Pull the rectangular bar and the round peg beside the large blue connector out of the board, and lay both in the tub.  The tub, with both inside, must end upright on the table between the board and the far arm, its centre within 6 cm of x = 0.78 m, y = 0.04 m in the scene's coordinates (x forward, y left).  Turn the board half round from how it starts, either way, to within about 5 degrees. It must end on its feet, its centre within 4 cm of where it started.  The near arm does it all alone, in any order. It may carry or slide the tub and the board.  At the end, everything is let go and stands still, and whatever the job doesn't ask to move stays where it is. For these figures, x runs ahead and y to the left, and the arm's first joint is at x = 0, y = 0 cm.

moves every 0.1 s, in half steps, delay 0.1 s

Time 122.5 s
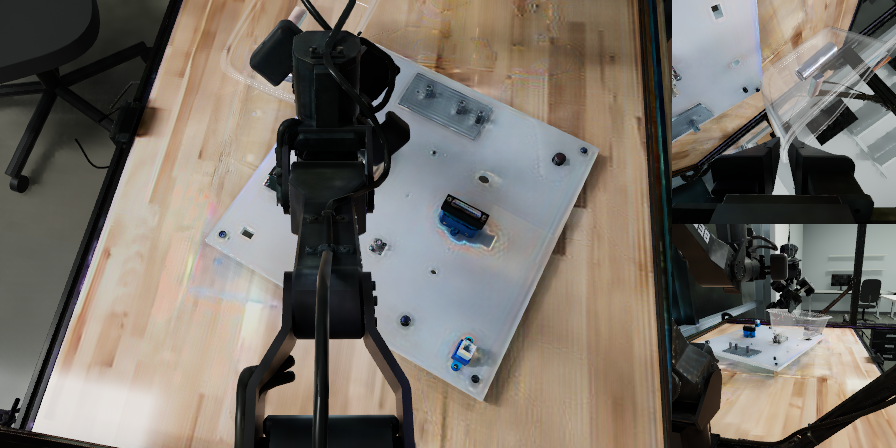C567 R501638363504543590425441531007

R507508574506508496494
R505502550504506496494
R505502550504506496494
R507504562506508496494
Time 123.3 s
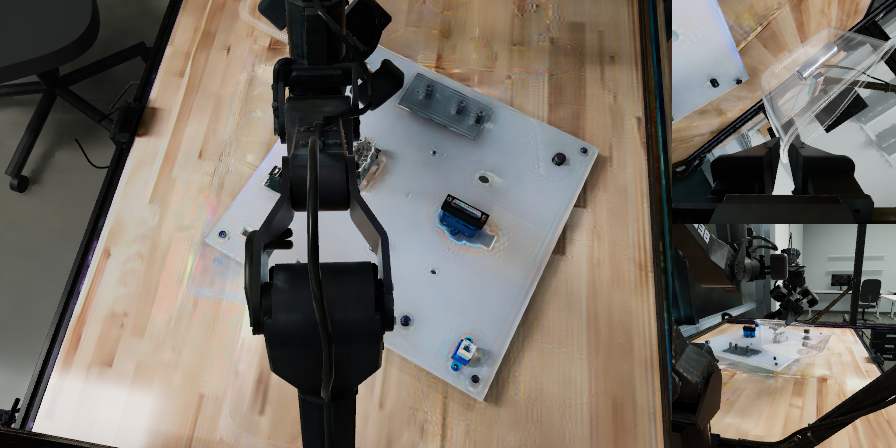C567 R503642386515537592425444535007

R509508574506510494494
R505502548504506496494
R507512544496506490494
R511522556490510484494
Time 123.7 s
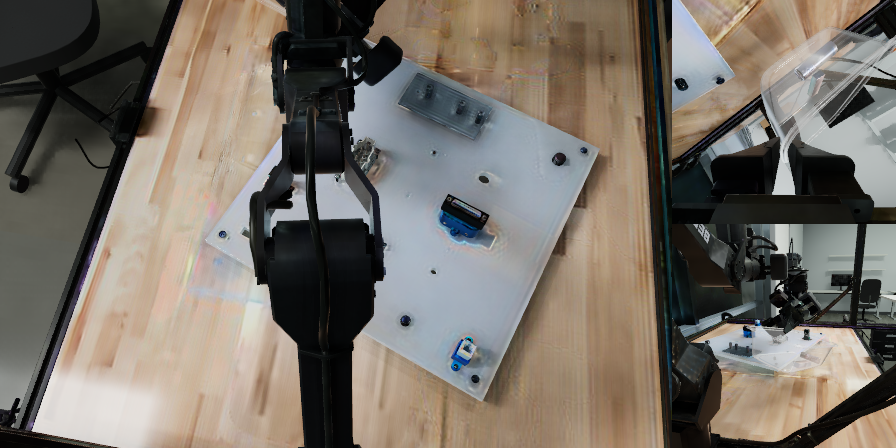C567 R505645398521535591425446538007

R513520552490512484494
R515524540486512482494
R515534534478512476494
R521538528475514472494
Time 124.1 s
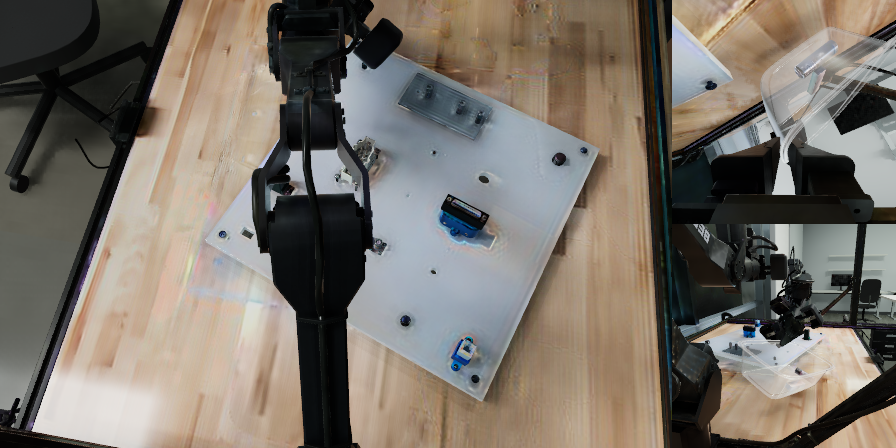C567 R508652407535542584421466550007

R530540523475514472494
R534536513478510474494
R540540503478508476493
R534538497480506482492
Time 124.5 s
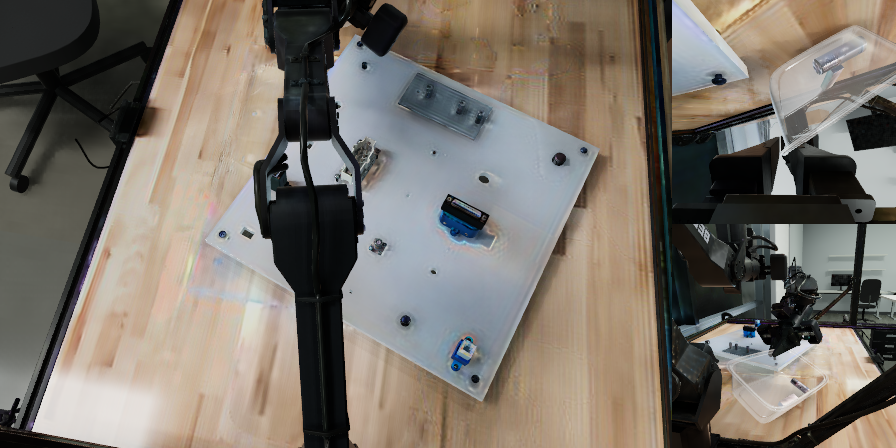C567 R514656410546545577420484558009

R528532494484506486492
R520528494488504490491
R514522494492502492491
R510516496494502496514
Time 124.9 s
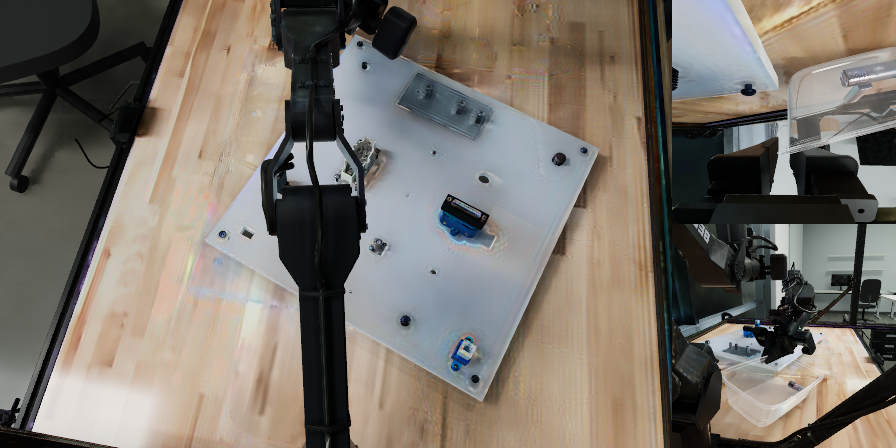C567 R517659410550546573420493560010

R508516496496502498510
R506512496496502498508
hold
hold
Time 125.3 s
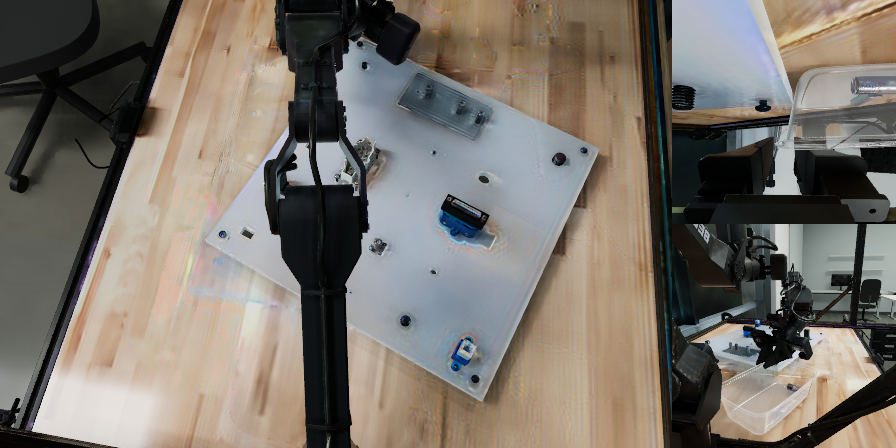C567 R518662409552548571421496561020

hold
R500490498502502494500
R500484496502502488500
R492478488502502484500
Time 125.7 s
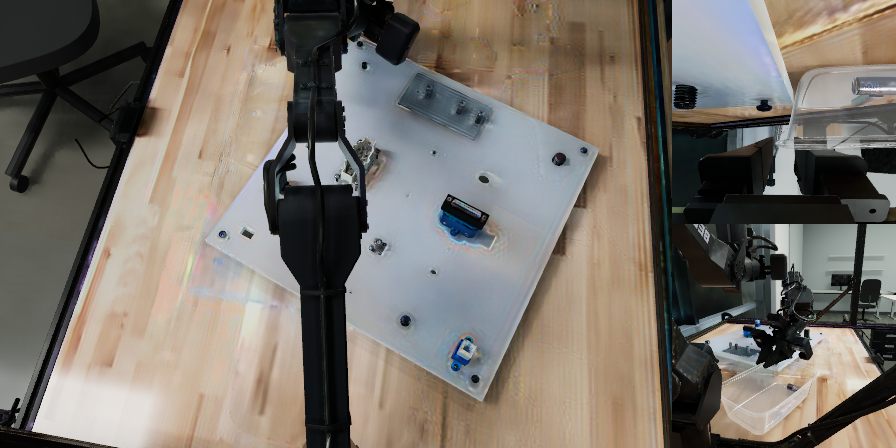C567 R518661408554546570421499561020

R486476482502504486500
R486484482502502492500
R490492484
R492498488
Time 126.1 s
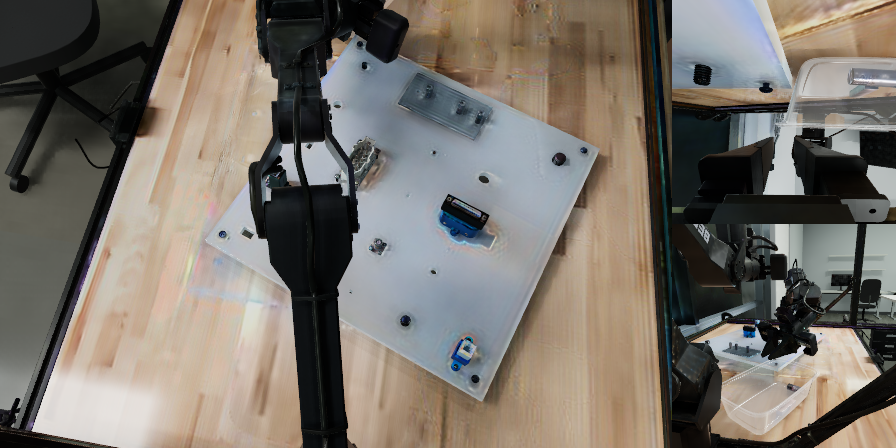C567 R516657405558541571422503562020

R494500490
R492496490
R490496490
R494498492
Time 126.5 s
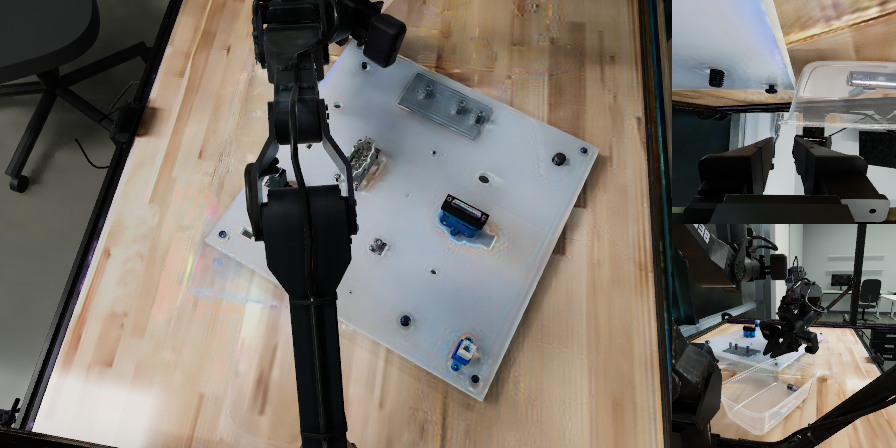C567 R514657403558541571422504562020

R496498496
hold
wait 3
R500498482498510508505
R499494464498518516505
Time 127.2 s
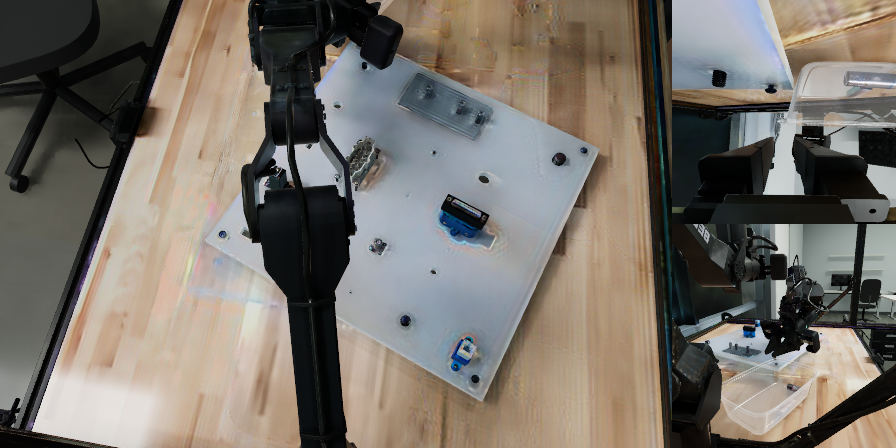C567 R514656401559543568424502565023

R493488450498526524510
R493486446496528526507
R493484444496530526511
R493486442496528526508
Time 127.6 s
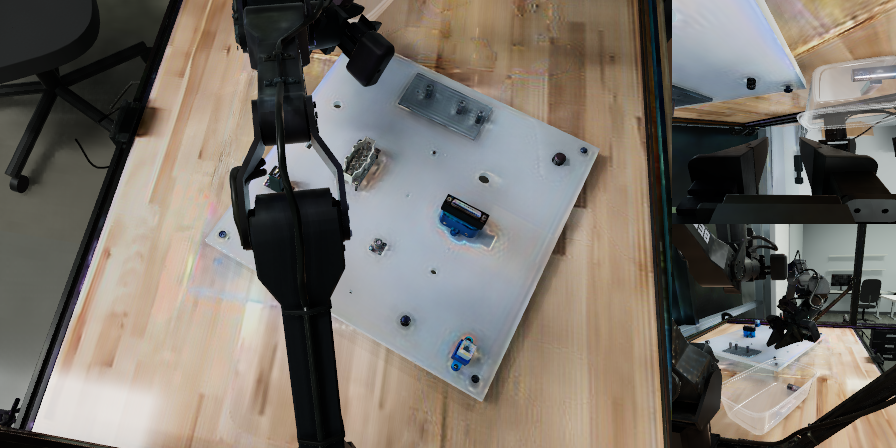C567 R513654391563554556437493578034

R493488440496528526512
R495488438496530526508
R495492436496530526511
R495492434496528528507
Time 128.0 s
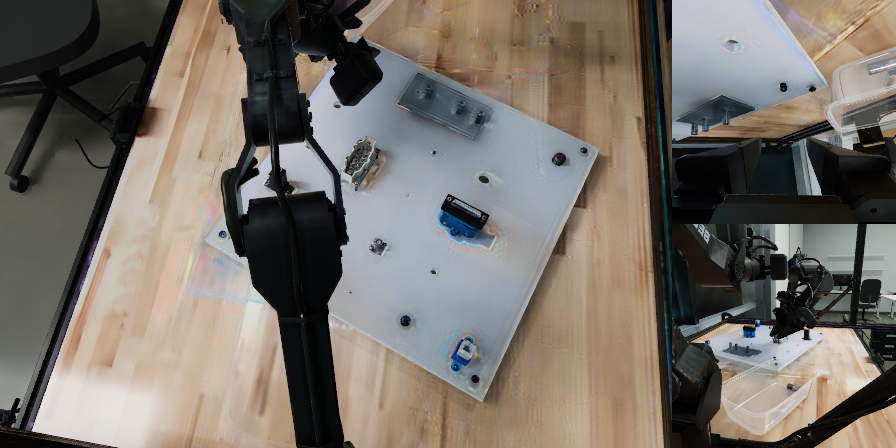C567 R512651377563568538460486591050

R495492432496528528510
R493492428496528528507
R495496424496530526510
R497496424494528526507
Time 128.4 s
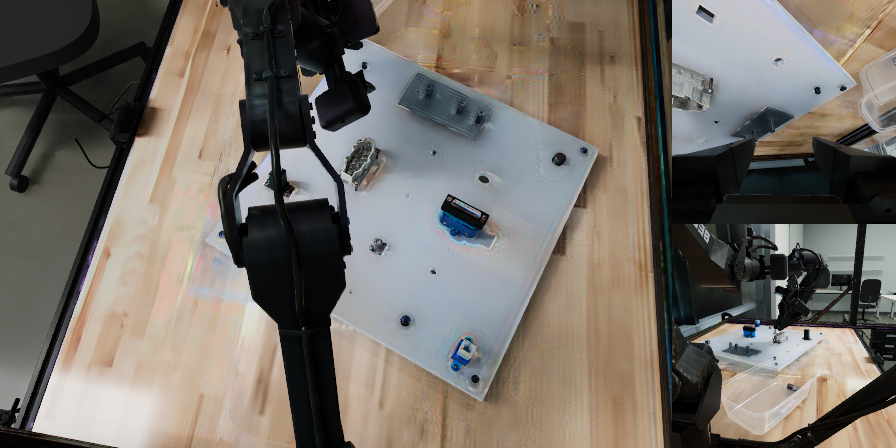C567 R511649363556579524482484597062

R497498454496518516500
R499498452498518516507
R499498438498522522506
R497498454498518516500
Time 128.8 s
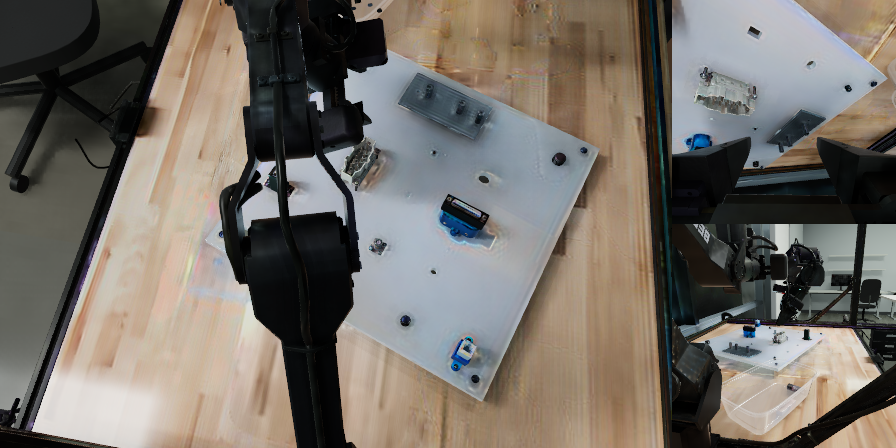C567 R511648352548586514499484599070

R497500460496518516505
R497502452496522522505
R497502466498518516500
R498506474498518516500
